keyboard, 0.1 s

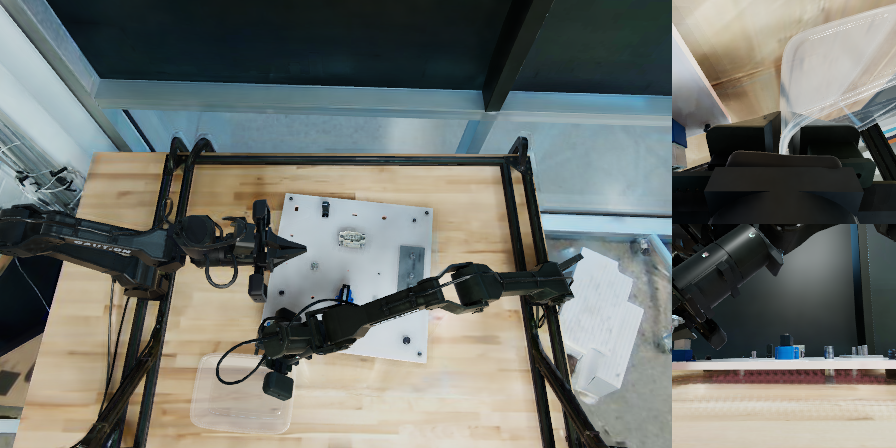R -169 1007 121, -69 69 -19, -6 -32 -94, 3. Camera 1053, -1 91 41, 100 1 0

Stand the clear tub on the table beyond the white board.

> a2 f2 x3
